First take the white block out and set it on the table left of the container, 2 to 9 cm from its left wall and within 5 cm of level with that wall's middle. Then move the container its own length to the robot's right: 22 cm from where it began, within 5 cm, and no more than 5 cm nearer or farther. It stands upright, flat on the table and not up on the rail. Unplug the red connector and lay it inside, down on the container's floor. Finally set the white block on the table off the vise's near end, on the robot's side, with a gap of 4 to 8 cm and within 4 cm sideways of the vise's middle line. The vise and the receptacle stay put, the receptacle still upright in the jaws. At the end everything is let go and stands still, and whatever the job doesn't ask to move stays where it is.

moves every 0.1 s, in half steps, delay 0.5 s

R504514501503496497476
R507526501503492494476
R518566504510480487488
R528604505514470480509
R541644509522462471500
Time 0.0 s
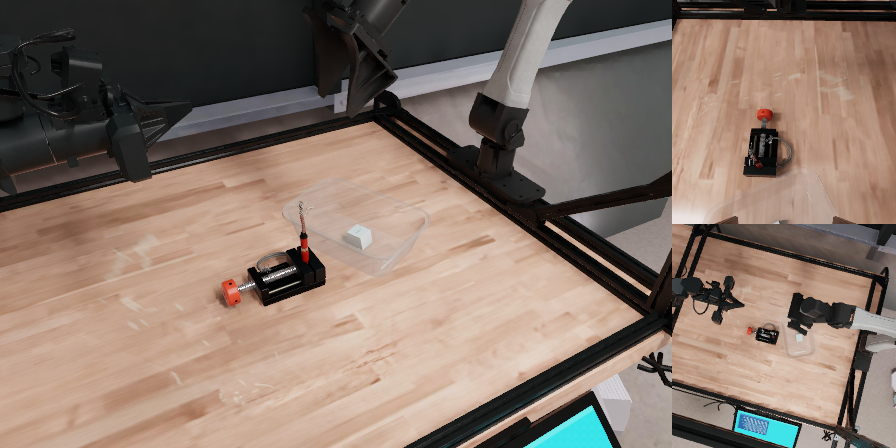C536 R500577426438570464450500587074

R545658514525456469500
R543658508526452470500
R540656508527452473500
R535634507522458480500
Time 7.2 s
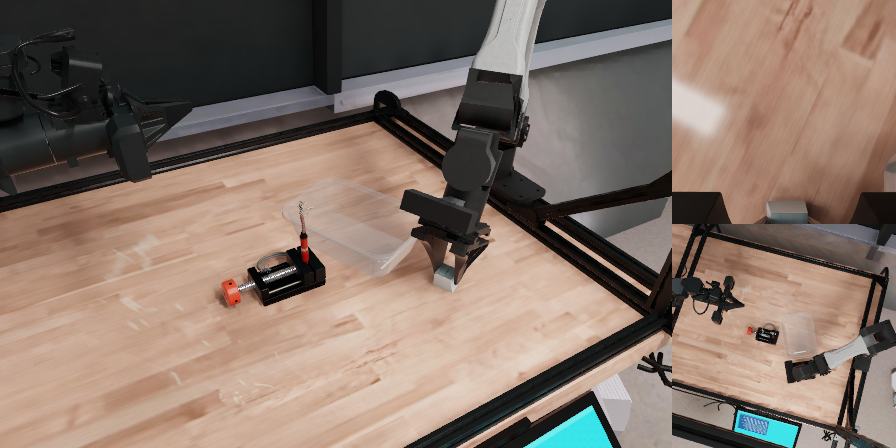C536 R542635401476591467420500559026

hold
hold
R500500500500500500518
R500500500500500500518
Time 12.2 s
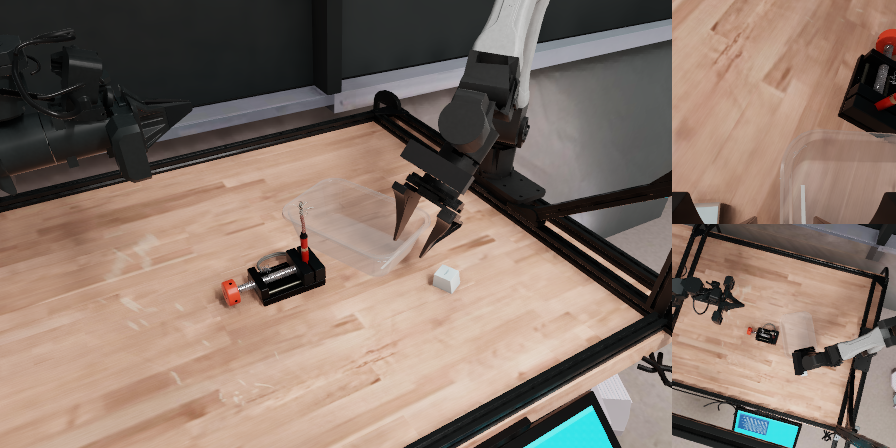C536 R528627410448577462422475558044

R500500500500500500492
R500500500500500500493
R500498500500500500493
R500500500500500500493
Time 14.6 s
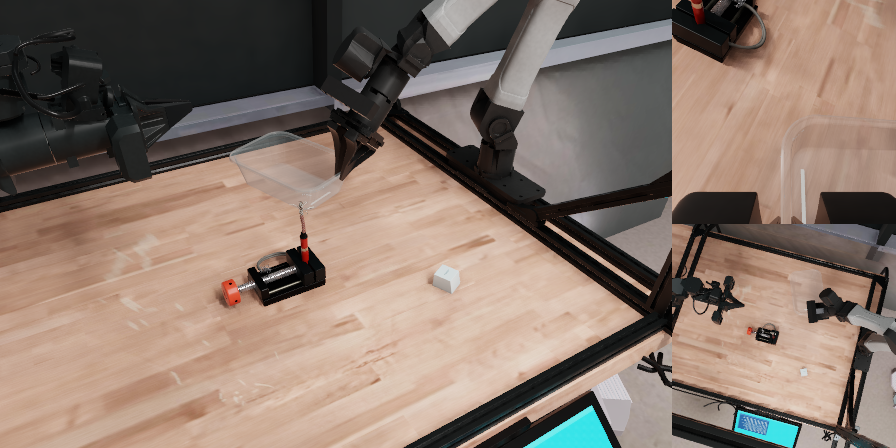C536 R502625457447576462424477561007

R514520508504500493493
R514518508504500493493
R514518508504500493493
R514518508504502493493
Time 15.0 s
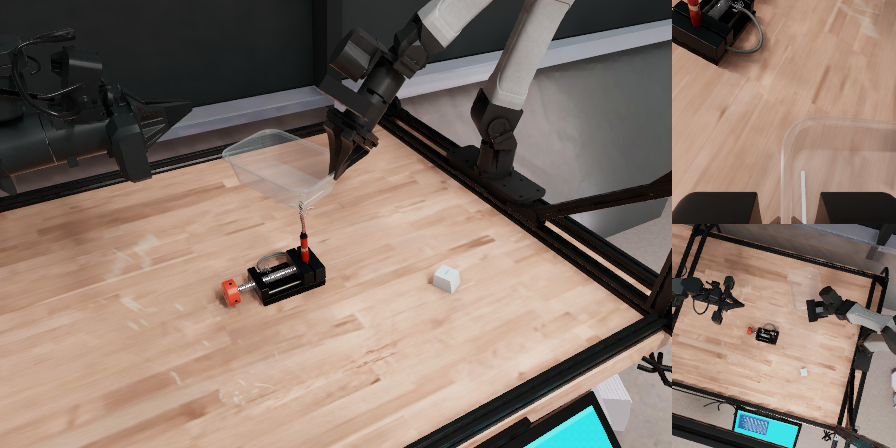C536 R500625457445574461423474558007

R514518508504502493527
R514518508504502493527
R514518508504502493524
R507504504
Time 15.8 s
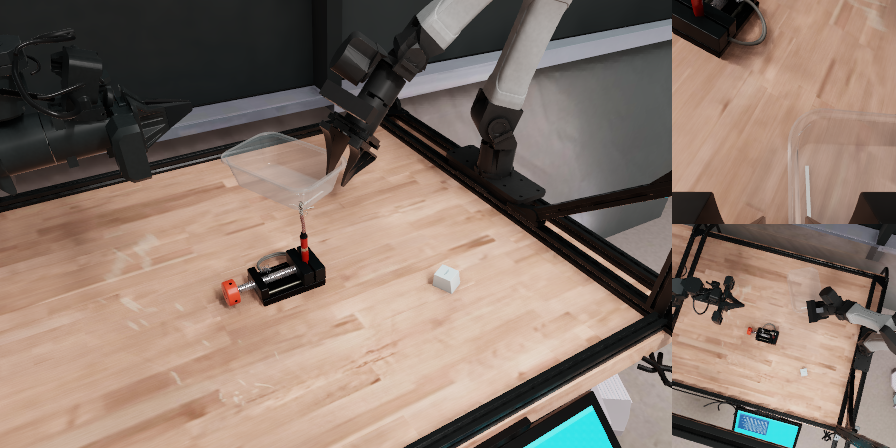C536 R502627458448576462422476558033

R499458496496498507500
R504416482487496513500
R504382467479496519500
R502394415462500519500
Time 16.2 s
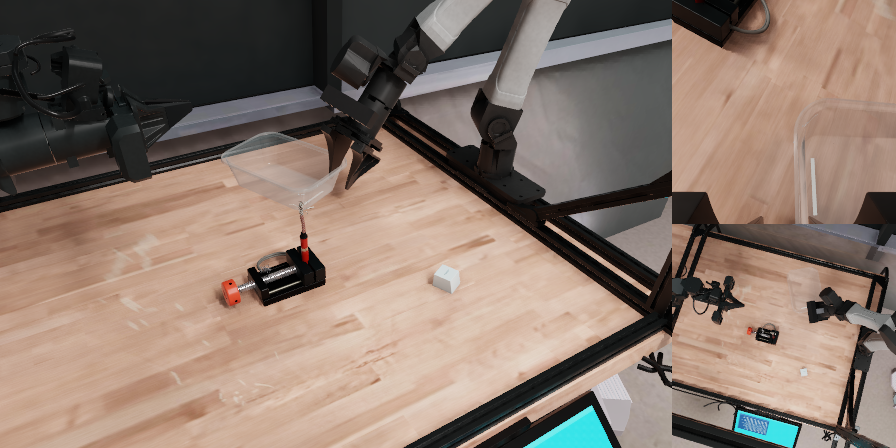C536 R503629458449577463422476558034

R503428371449504515500
R508476334439510508500
R503498327435518507500
R484498339435530512500
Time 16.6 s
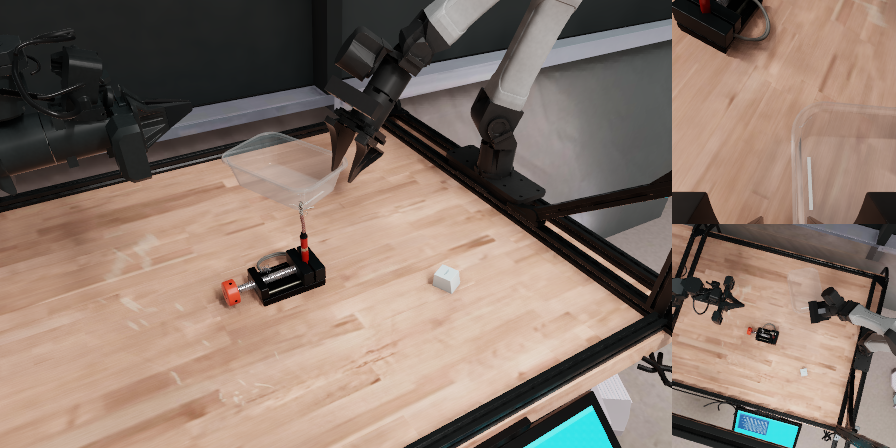C536 R504622458446575462423474558034

R457484346432538521500
R432480372435538526500
R419478396438538529500
R421466432448532530500
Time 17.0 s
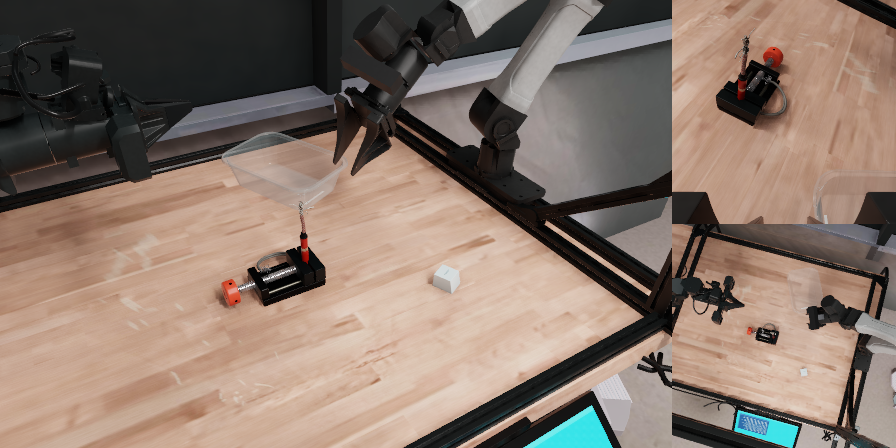C536 R505613439441562447423479561034

R433454451455524529500
R454444467465514525500
R471450475473508519500
R486464480482502513500
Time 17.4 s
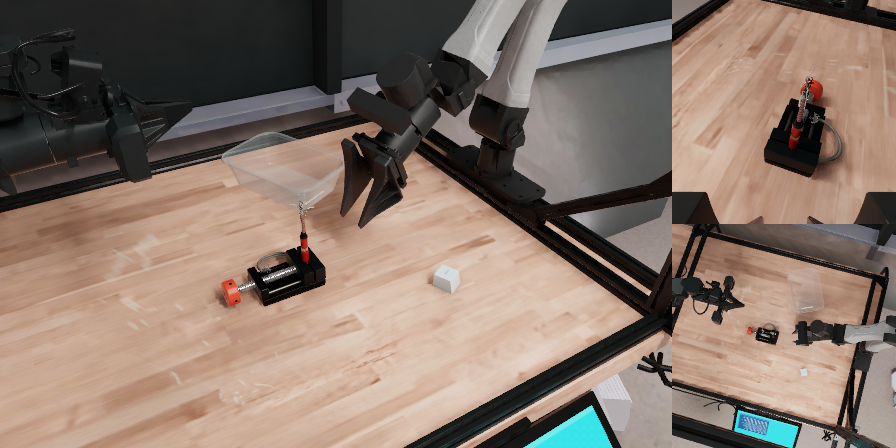C536 R506621417436550441429493570034

R493478485487500507500
R498488487492500503500
R501492487493500502500
R501494490
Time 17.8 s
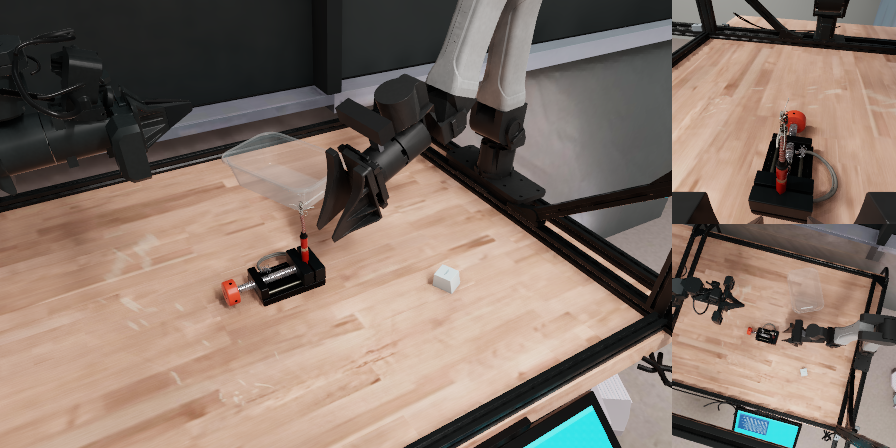C536 R497621411425535444439497579034

R501496493
hold
hold
hold
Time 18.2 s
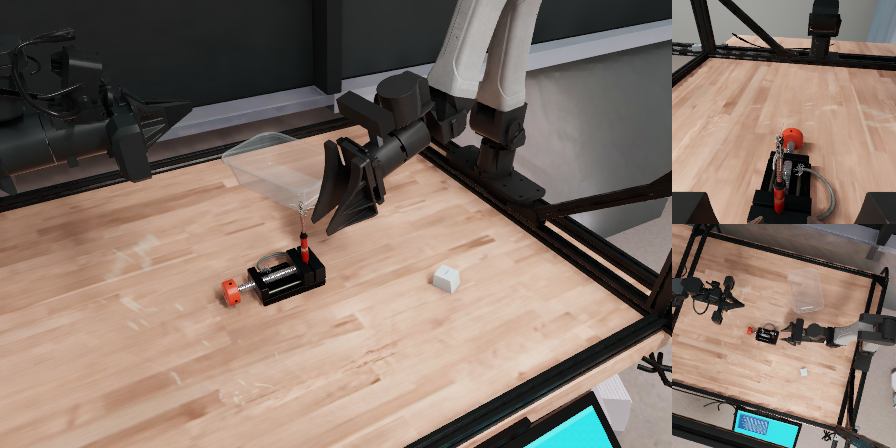C536 R495618410423530443440499580034

hold
hold
R489508492
R476512482
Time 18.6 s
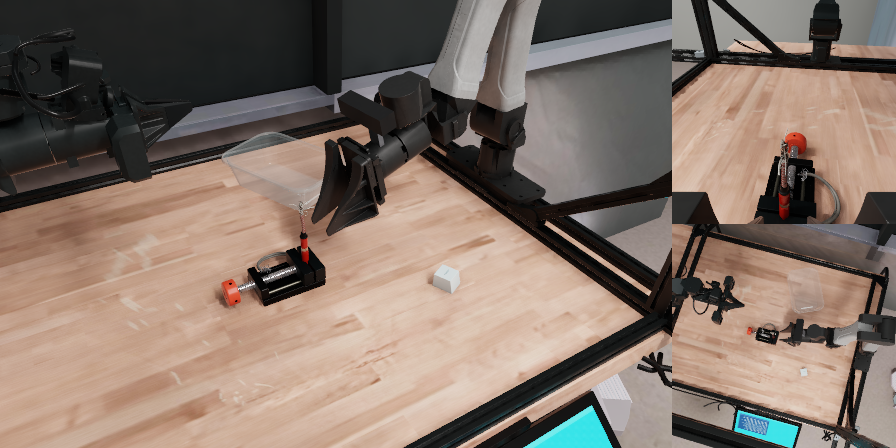C536 R495617409423528442440500580034

R461514471
R453502462
R457490467496498507500
R467486474496498507500
R481486485497498506500
R487488490
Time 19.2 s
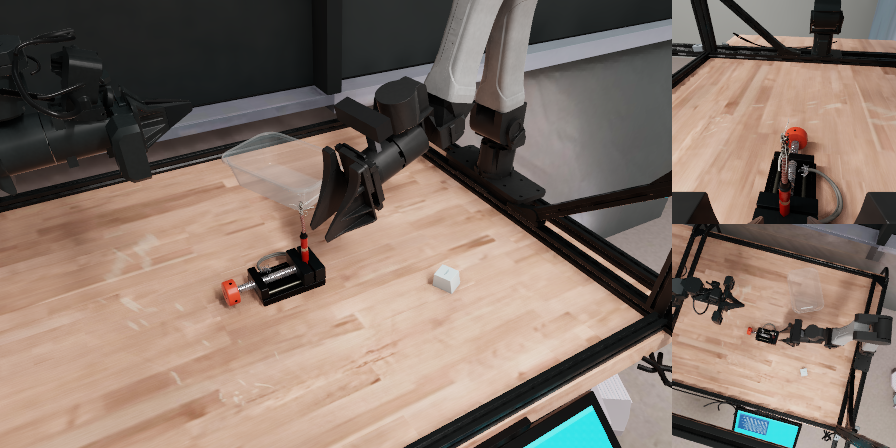C536 R494620408424531443440500580034

R491488492
R493488493
R493488493
R493488493
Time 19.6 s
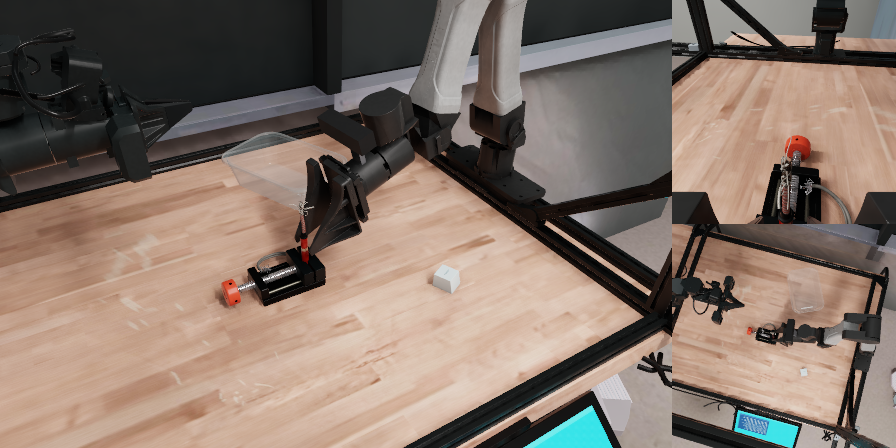C536 R489622404424530443440500580034

R491490494
R494494497
hold
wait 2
R501502499500500500466
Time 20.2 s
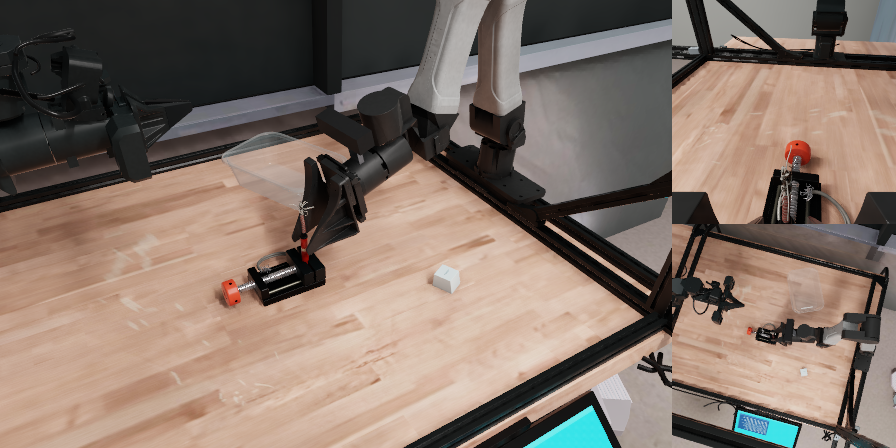C536 R488621403423529443440500580034

R501502499500500500466
R500502500500500500480
R501500501500500500491
R501502501500500500491
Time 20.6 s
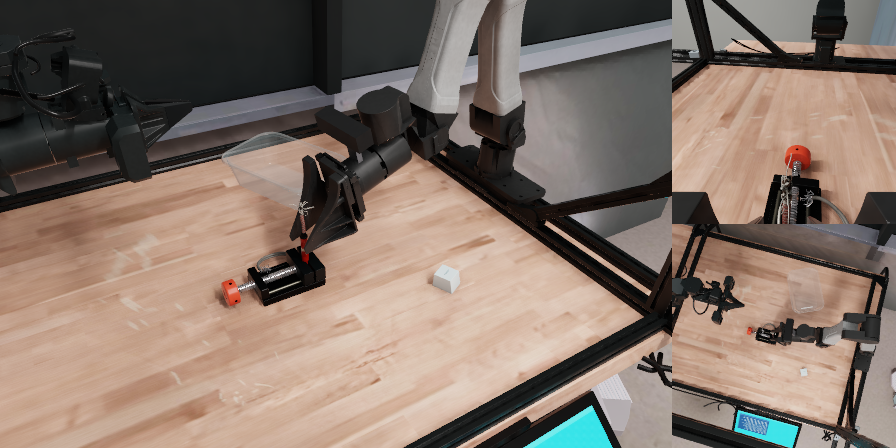C536 R488620403423528442440500580034

R501502501501500499491
R504496504
R507488507
R510446507
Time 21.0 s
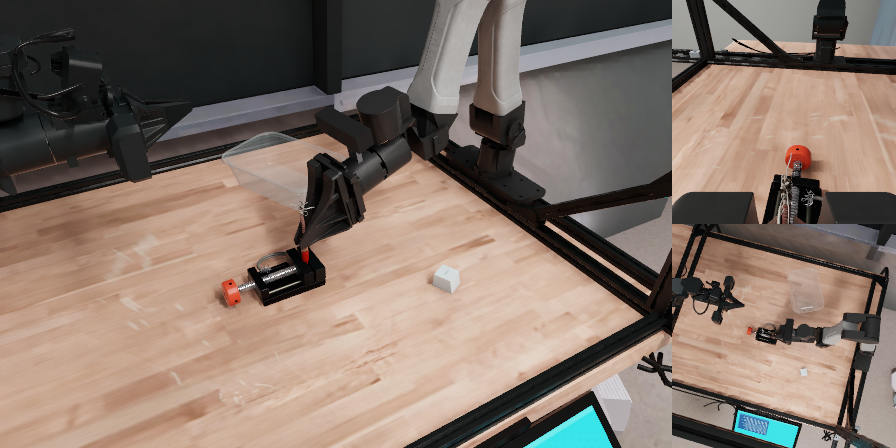C536 R488620403423528442440500580009

R511402508
R507396513503504497491
R506398520500506500491
R505454538511516483491
R509518559524524461491
R514544566528528457491
R512540565524528461491
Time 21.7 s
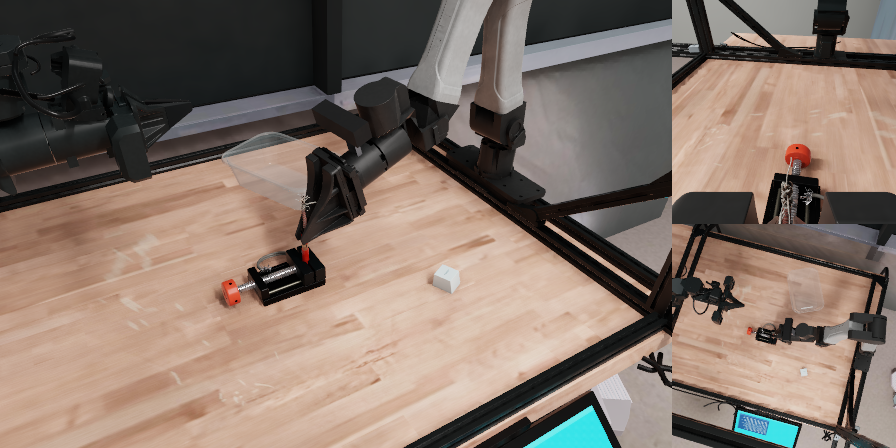C536 R488614403424530443440500580009

R513526549515520473491
R512514534508514483491
R510502524504510490491
R504494518500508494491
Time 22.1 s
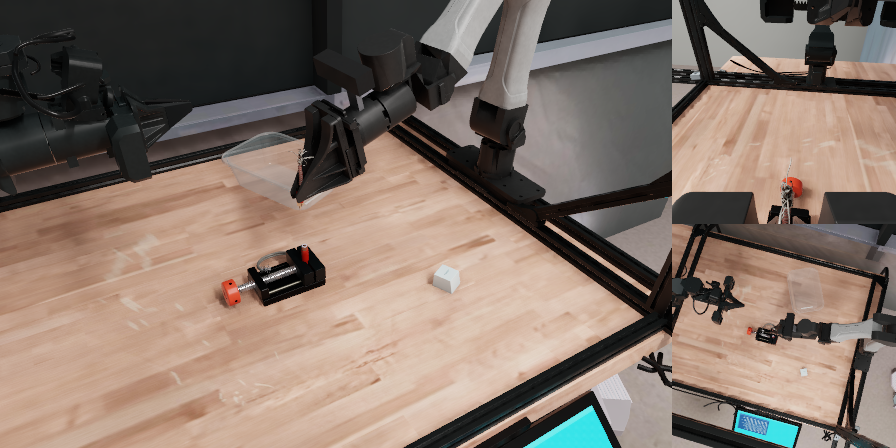C536 R487601405422531446443499582009

R503488514497508497491
R500484511497508500491
R499484510497506500491
R499490504
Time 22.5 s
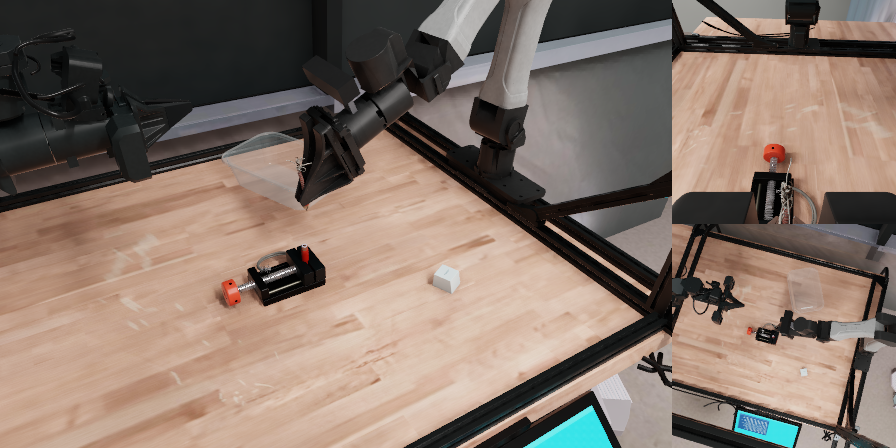C536 R488607410423546455449499586009

R500498503
hold
hold
hold
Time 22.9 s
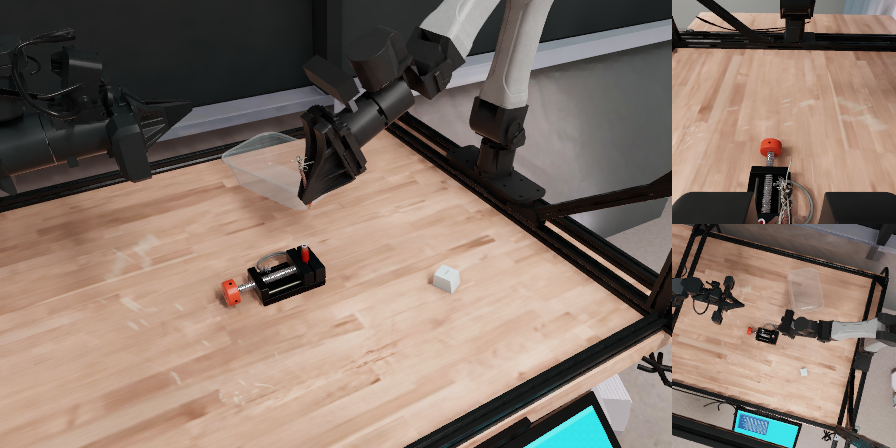C536 R489606412423547457451499587009

hold
hold
R499502516504506493491
R498506531507514484491
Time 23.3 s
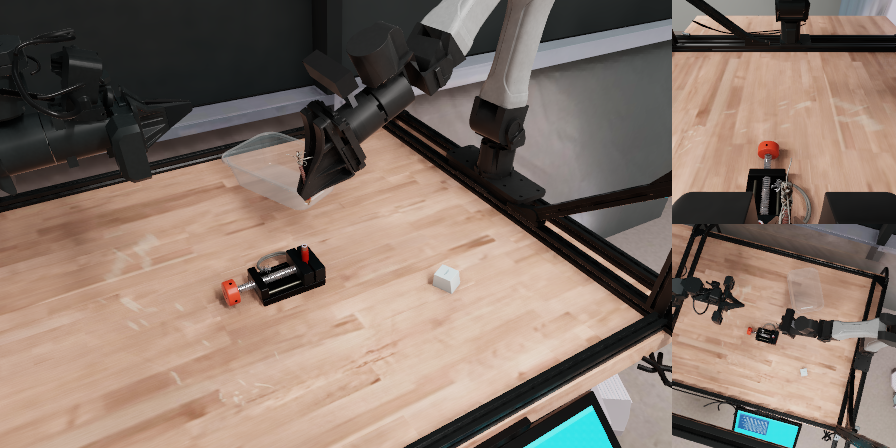C536 R489605412422547458452500588009

R492510565515530464491
R491514592521544450491
R496526613522554435491
R510550624523558422491
R527576630519558409491
R541582630514556402491
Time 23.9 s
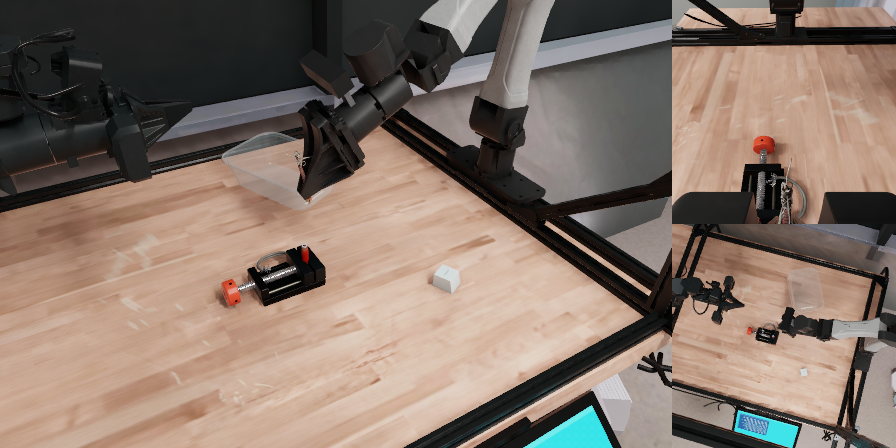C536 R488606415423551462455500589009

R546574625506554402491
R547560615497554405491
R545558605486552408491
R547558596479552410491
